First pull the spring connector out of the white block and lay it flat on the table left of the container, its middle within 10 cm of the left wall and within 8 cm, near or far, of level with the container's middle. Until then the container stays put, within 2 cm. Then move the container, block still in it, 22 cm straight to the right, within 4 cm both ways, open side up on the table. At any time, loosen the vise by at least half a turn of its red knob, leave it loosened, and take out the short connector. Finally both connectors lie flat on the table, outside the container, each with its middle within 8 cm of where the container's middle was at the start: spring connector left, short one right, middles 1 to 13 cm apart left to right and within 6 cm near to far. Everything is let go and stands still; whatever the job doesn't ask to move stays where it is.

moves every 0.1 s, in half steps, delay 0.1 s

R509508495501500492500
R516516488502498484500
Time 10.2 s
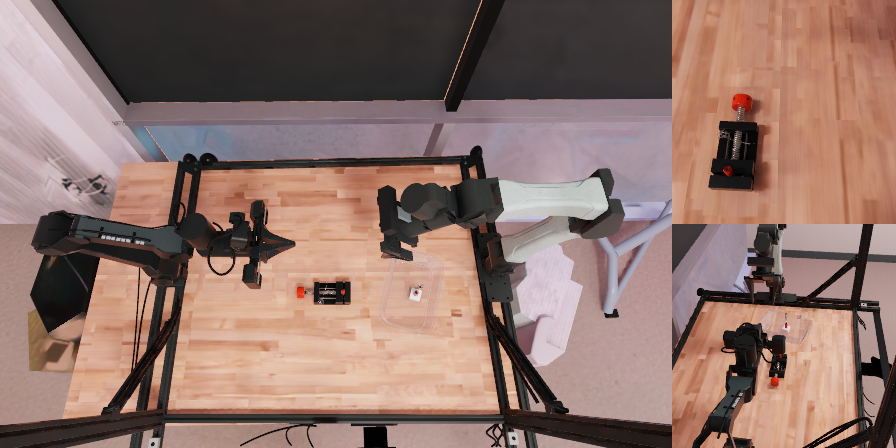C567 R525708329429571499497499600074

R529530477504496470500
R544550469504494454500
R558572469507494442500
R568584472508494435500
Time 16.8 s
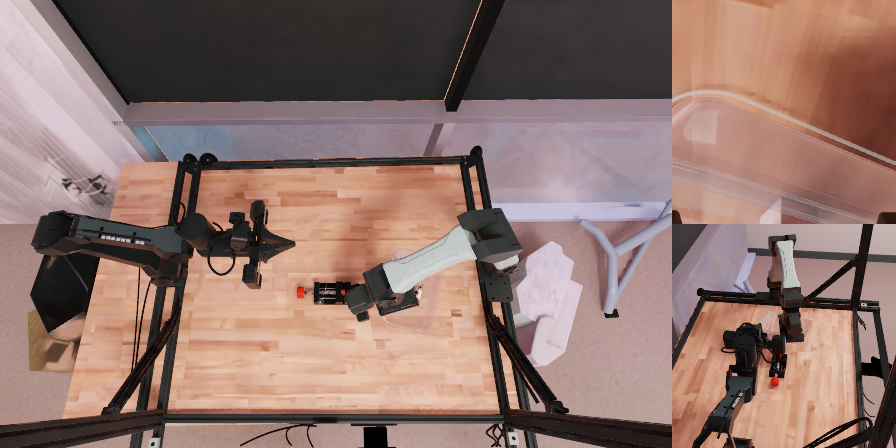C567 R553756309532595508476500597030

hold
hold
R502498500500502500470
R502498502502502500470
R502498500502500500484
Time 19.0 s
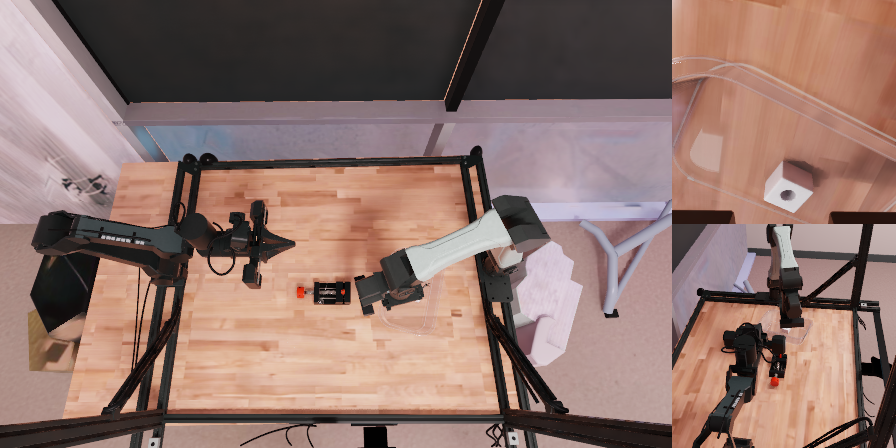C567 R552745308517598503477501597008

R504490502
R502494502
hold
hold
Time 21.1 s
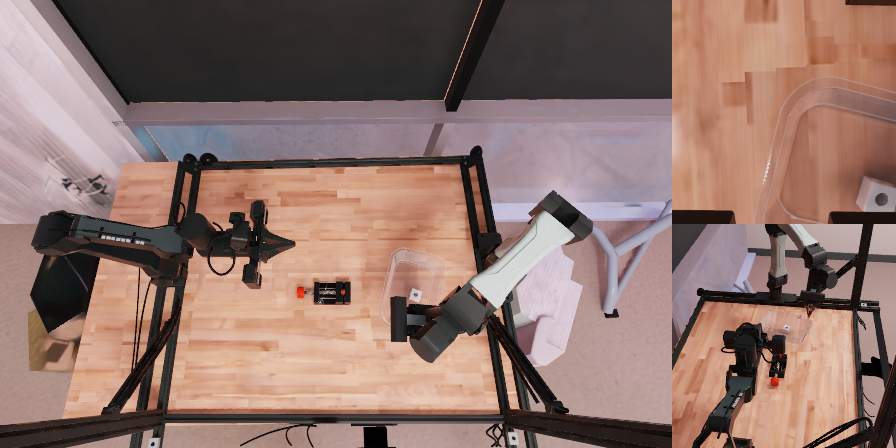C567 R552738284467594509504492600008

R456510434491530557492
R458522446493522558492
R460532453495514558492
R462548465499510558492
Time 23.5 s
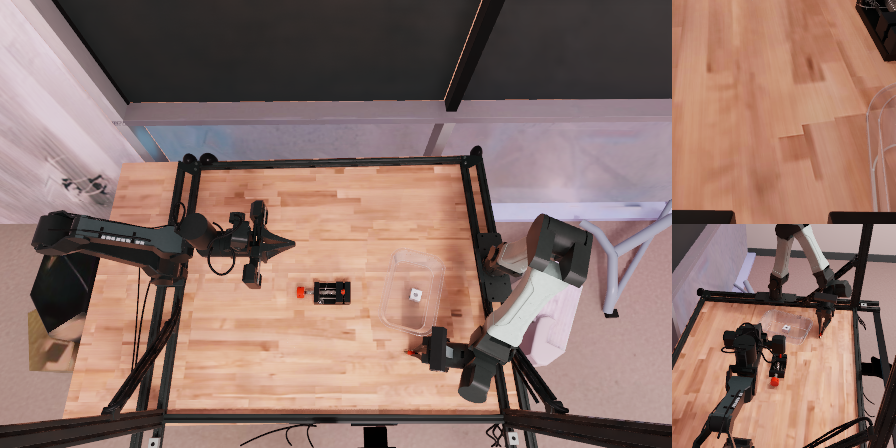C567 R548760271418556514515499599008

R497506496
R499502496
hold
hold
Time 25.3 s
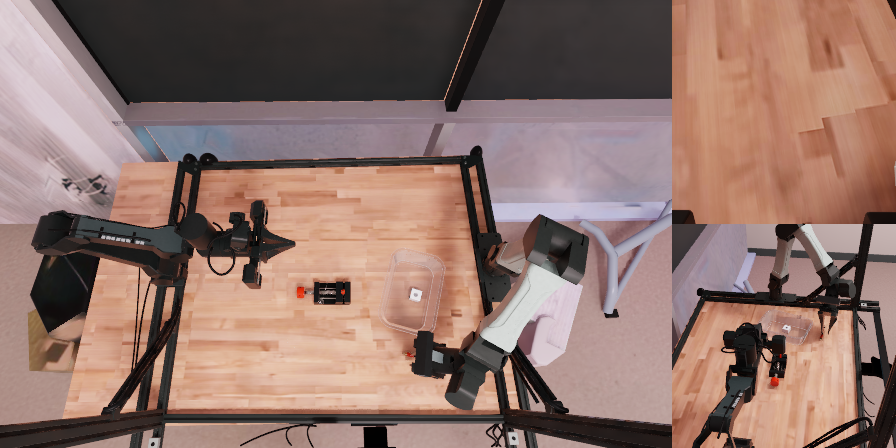C567 R546757267429570512517500599024

R526442532505506444500
R525450541507506444506
R524456547509504443506
R521466555511502441513
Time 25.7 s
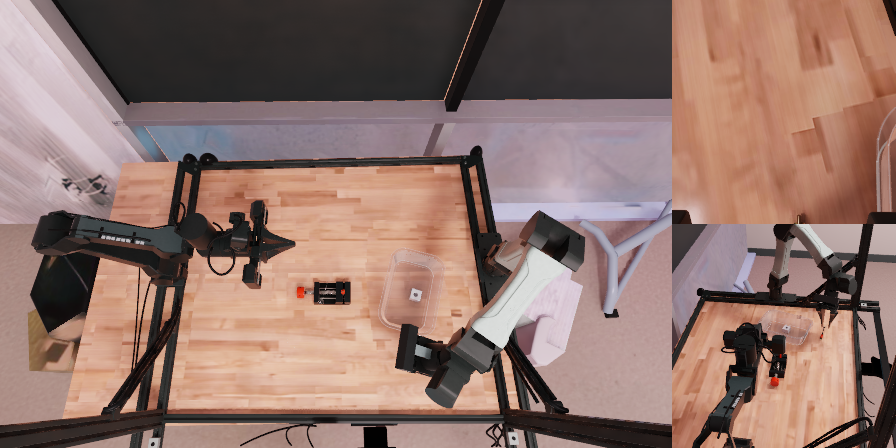C567 R545747268448585513522499598028

R520474563511500441508
R521480561511500447513
R524482551510498455507
R523484539509498463505
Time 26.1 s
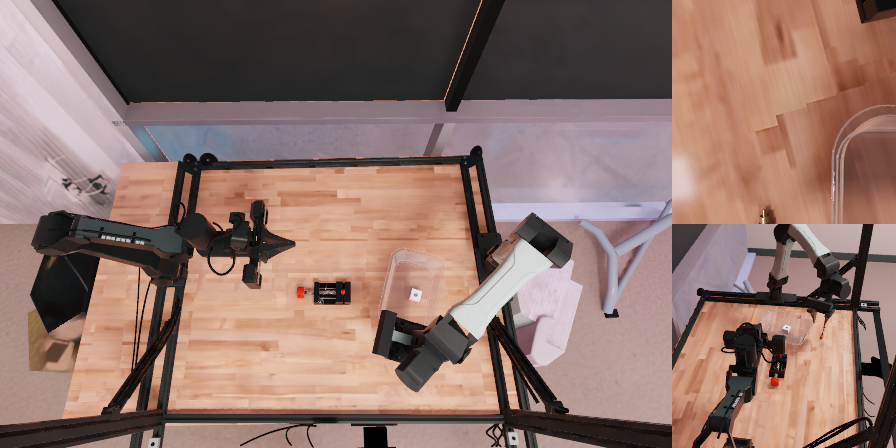C567 R543743275469594516525492596045

R520484531508498469500
R517484526505498474500
R511484526504500480500
R507484527506502483500
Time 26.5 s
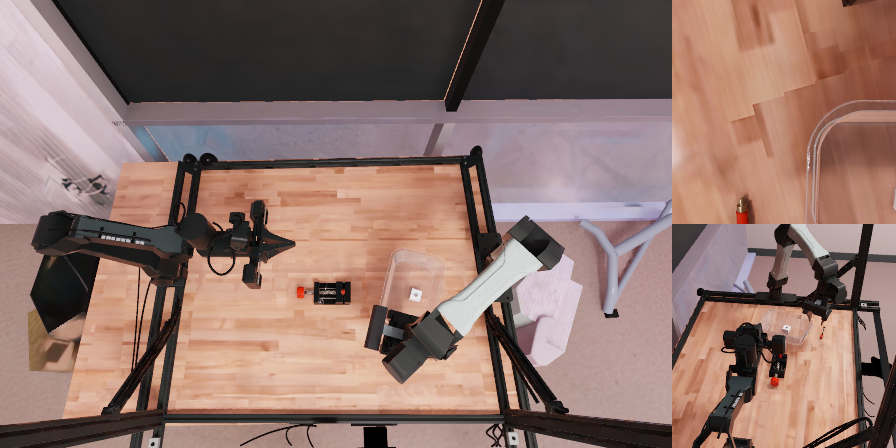C567 R544742278480596518524487596048

R503484527506502485500
R503486521506502487500
R506486517505500491500
R509488511503500490500
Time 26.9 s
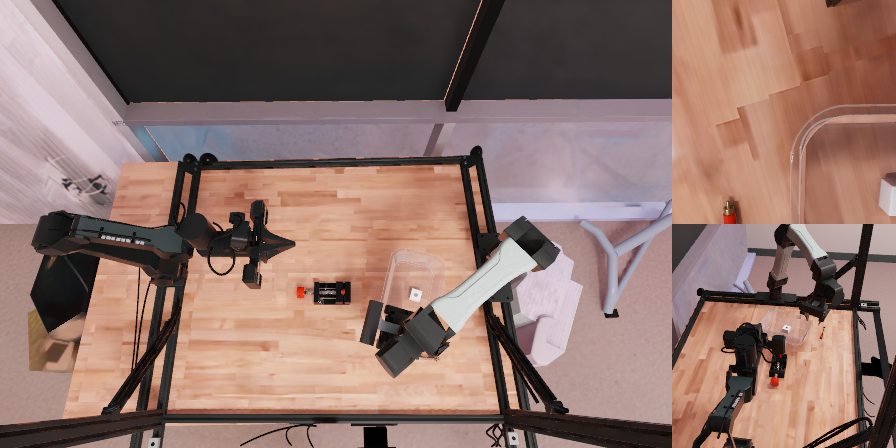C567 R543741281484597520526485595048

R507488509503498492500
R505488509503500494500
R505488509503500494500
R505492507
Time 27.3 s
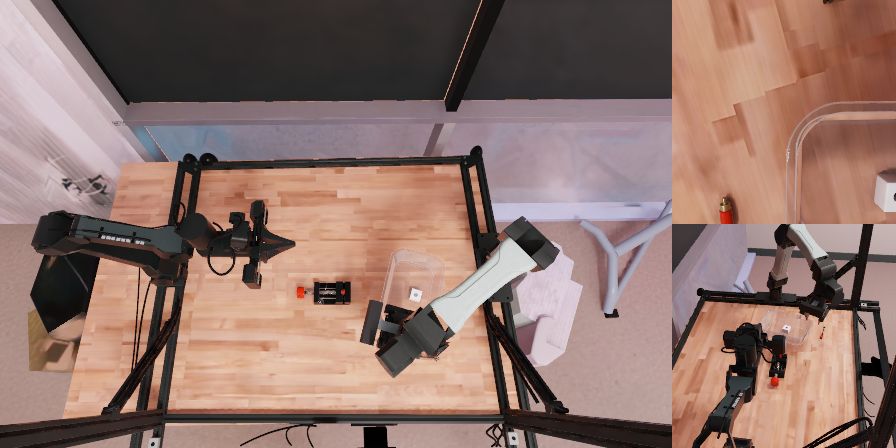C567 R544741281485597520525484595048

R503496506
R503500504
hold
hold
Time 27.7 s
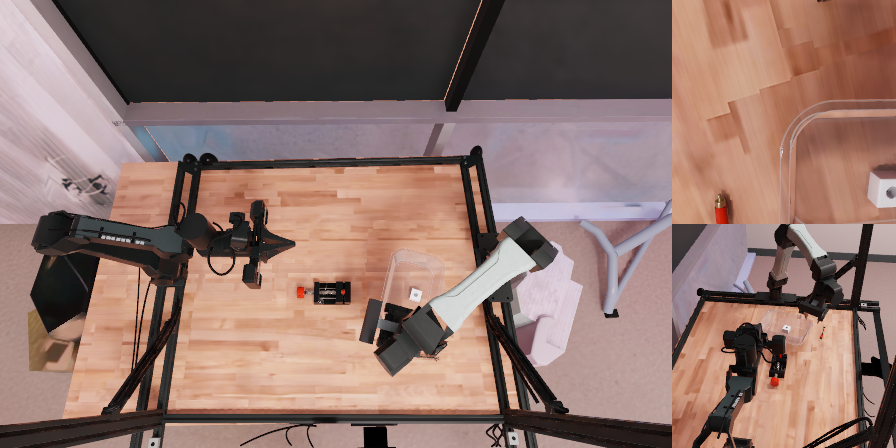C567 R544740282487597521525483595048

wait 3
R496512501
R496524503
R495542509
R493558511
R491558509
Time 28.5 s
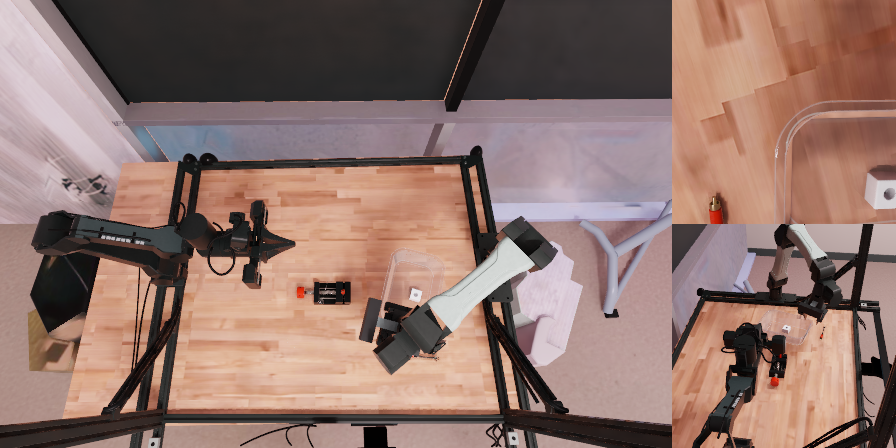C567 R544742283489597522525481595048

R488552502498498504495
R486544498495498505495
R488540499495500505500
R488538499
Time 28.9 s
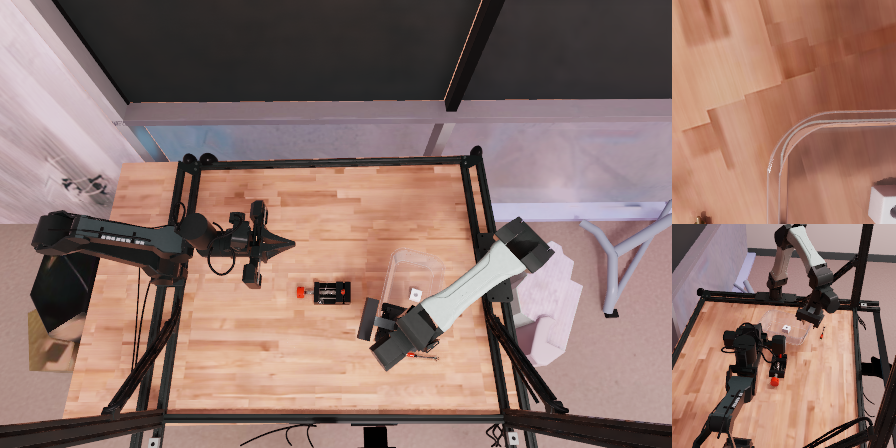C567 R544747285490597523525480595041

R490536499
R492530497
R494530499
R494530501
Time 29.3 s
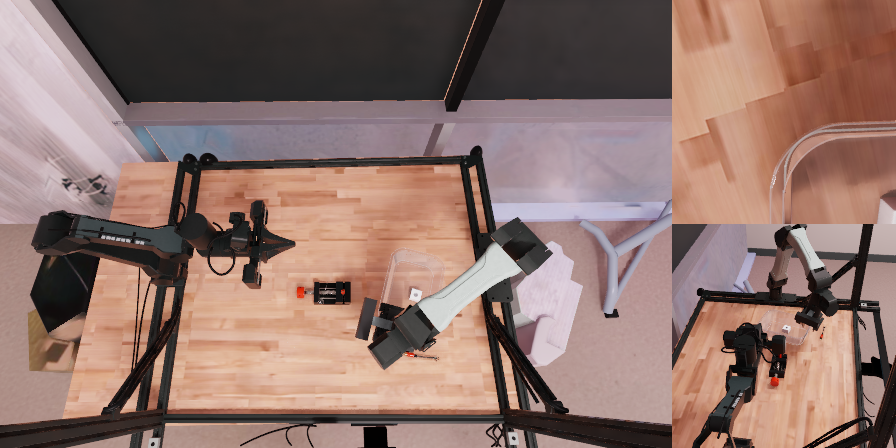C567 R543751285489597522525481595042

R496530501
R496526501
R496522500
R496518498
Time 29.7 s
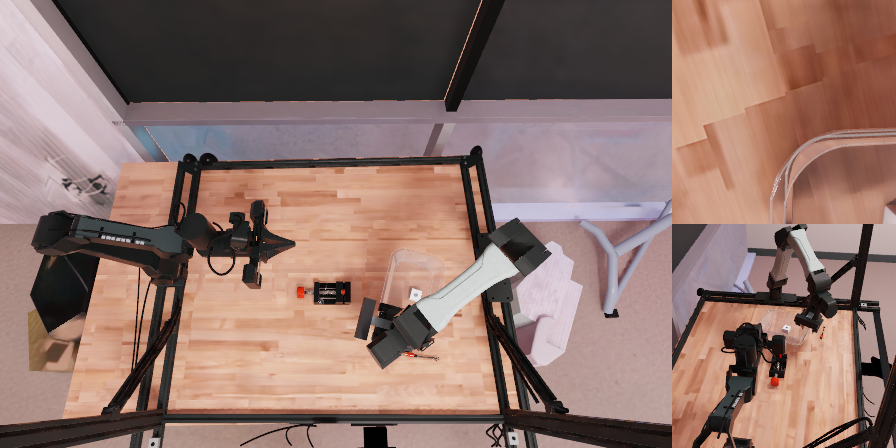C567 R543752285489597522525481595042

R498516500
R500516500
R500516500
R500514500
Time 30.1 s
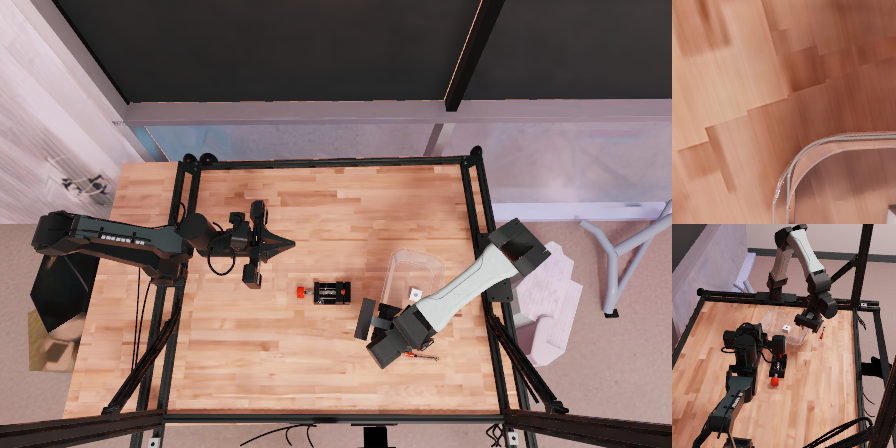C567 R543753285488597522525482595042

R498508498
R496504498
hold
hold
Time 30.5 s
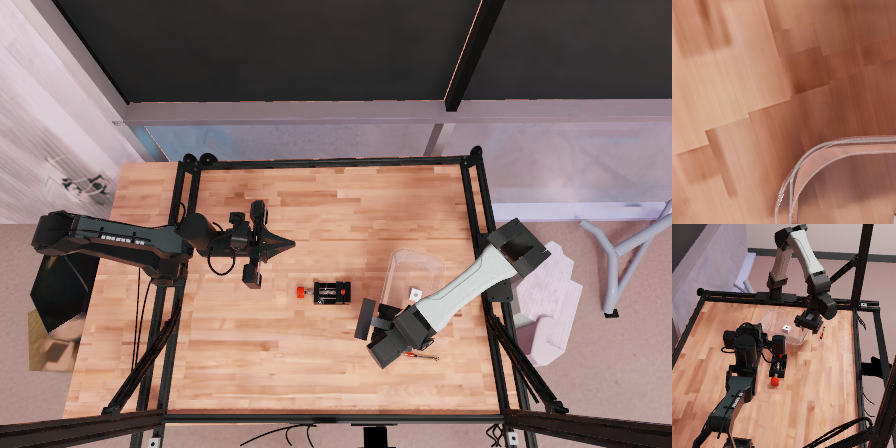C567 R542755285488597521525483595042

hold
hold
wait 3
R502498502502500498460
R502498502502500498460
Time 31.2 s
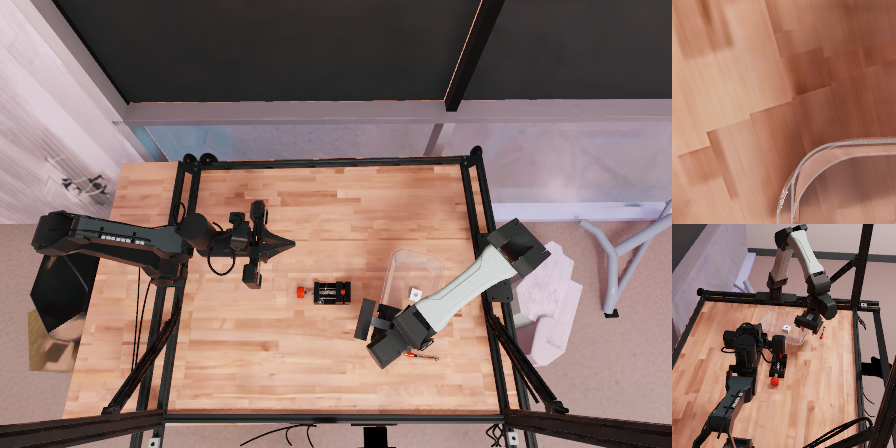C567 R542755285487597521525483595035

R502498502502500498472
R502496500500500500490
R502496500500500500491
R502496500500500500491
R502490516
R500482532502496498491
R501482559
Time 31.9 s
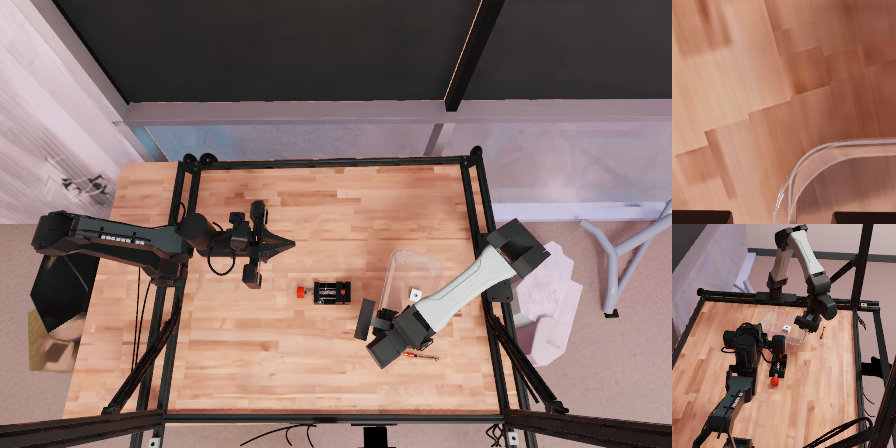C567 R542755285488597521525482595009

R500482579500494500491
R503484591
R495484586497494506491
R486486579495494509492
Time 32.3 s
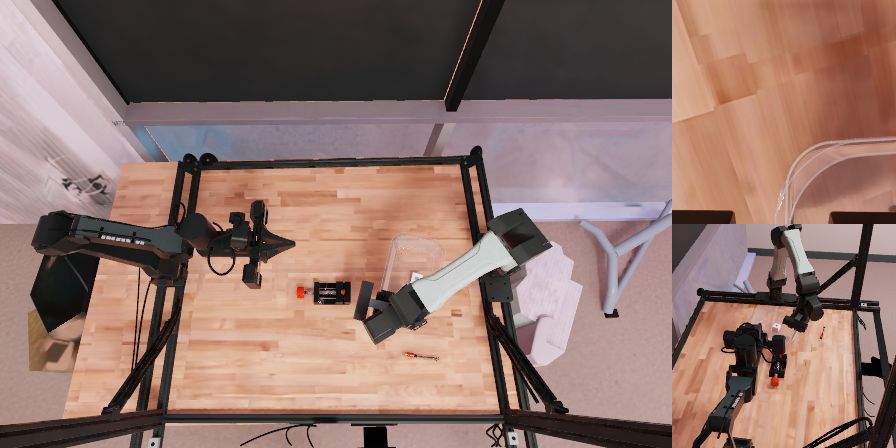C567 R544755297493597524524478595008

R479488574495492511492
R476490576494492513492
R476490576494492515492
R476490576494490515492
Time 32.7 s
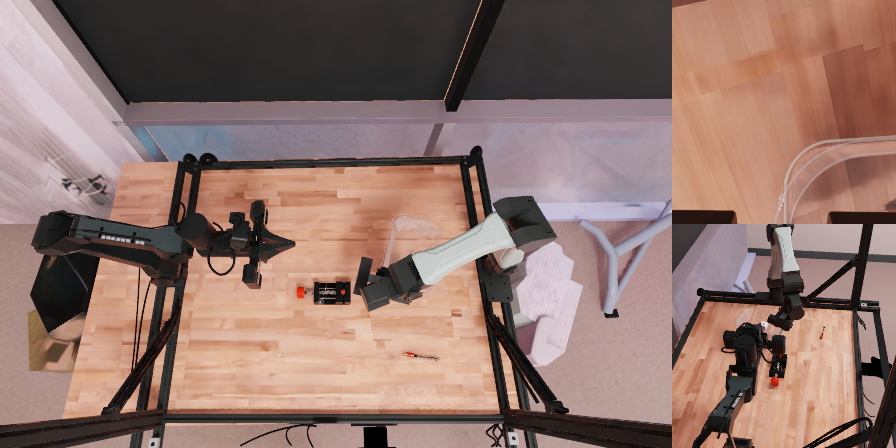C567 R545754313495597524524478594008

R476490576494490515492
R474490575496490514492
R475492569496490514492
R478492548494490513492
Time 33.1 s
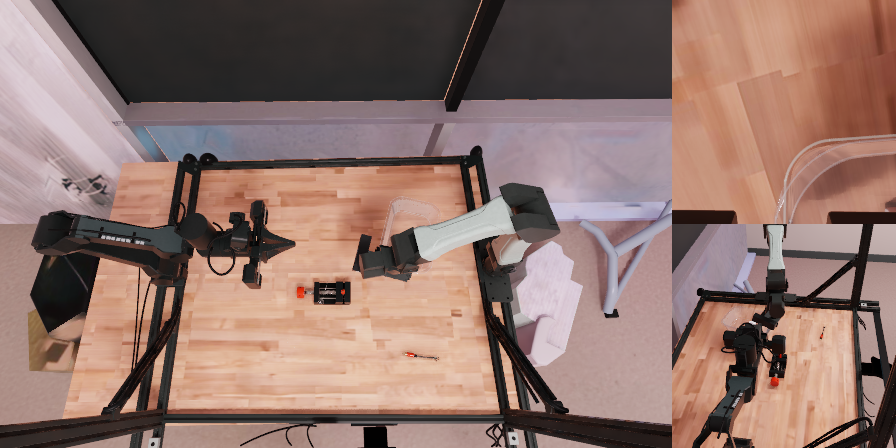C567 R544754327495597524524478595008

R479492538494492513492
R480492530494492513492
R480494528494494513492
R481494524494496515493
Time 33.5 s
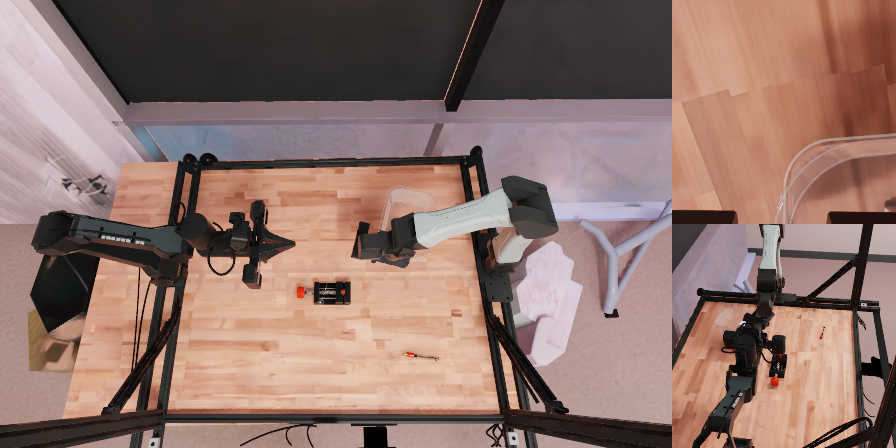C567 R543754335495597524523478595007

R482494518494496513493
R483494508494496513493
R483496504494498513493
R481498504494498513493
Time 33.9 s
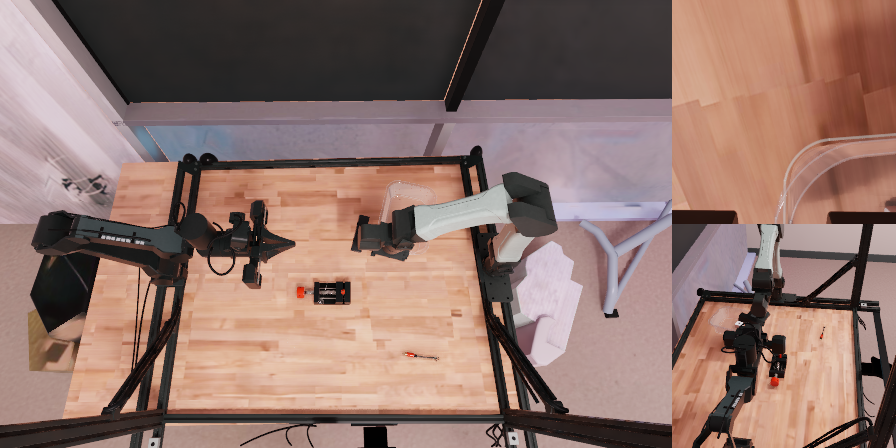C567 R543754339494597524523478595007

R483500508494500515493
R483502510494502515493
R481502508494502515492
R480498501492502515492
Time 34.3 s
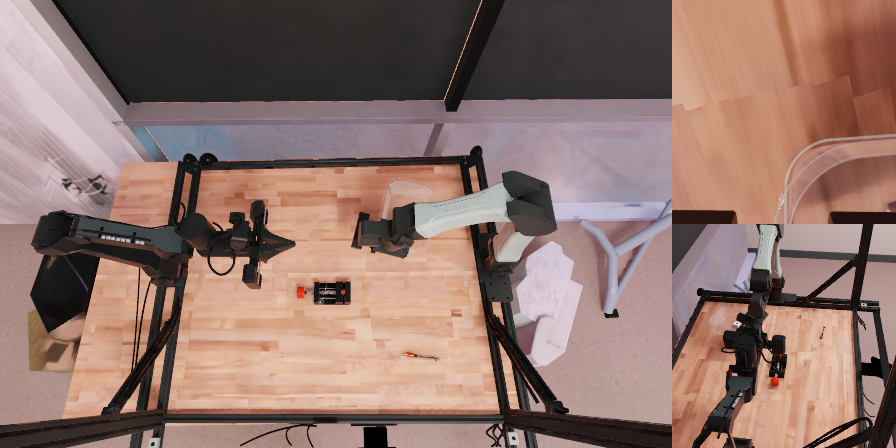C567 R543755341494597524523478595008

R480496496492500513492
R481496494492500513492
R481496492492498513492
R479496491492498513492
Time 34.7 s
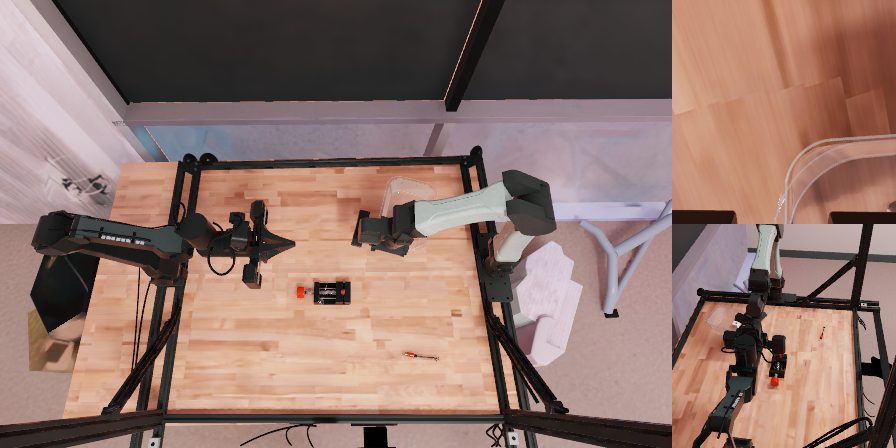C567 R543755343494597524524478594008

R481496492494498513492
R481496492494500513492
R481496492495500511492
R481498492497498510492
